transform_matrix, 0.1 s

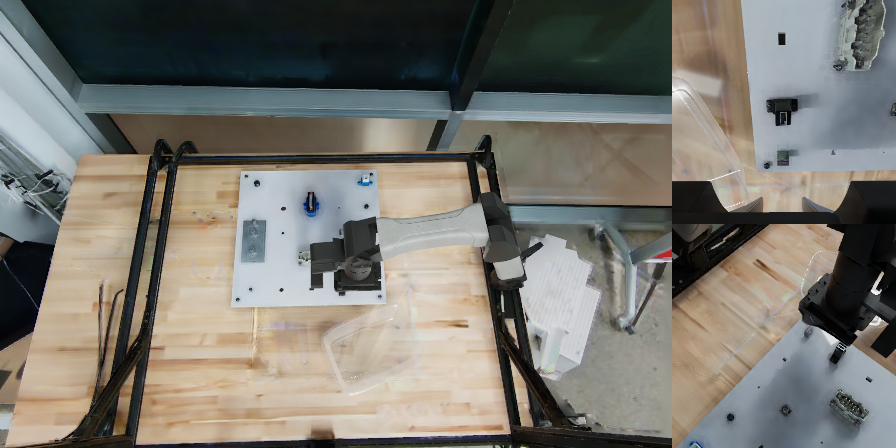R 339 22 116, -4 -1 -100, 0 -100 1, 38. Camera 454 296 1065, -3 -40 -92, -100 2 2
matrix: 0.999 0.004 -0.036 0.339 0.004 -1.000 -0.009 0.022 -0.036 0.009 -0.999 0.116; gripper: 0.038

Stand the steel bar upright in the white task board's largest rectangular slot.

matrix: 1.000 0.004 -0.024 0.340 0.004 -1.000 -0.005 0.022 -0.024 0.005 -1.000 0.119
